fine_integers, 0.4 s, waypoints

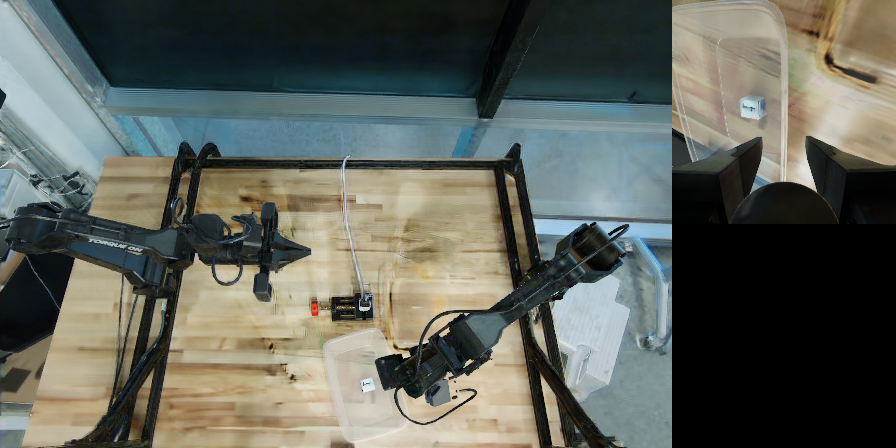R 338 200 93, 35 10 -93, -89 -27 -36, 37. Camera 474 301 1034, 1 -42 -91, -100 -2 -1
33833,19975,9260,-22745,16853,-3281,3650

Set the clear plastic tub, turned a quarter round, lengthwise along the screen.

34759,20291,6511,-22565,16970,-3319,3740
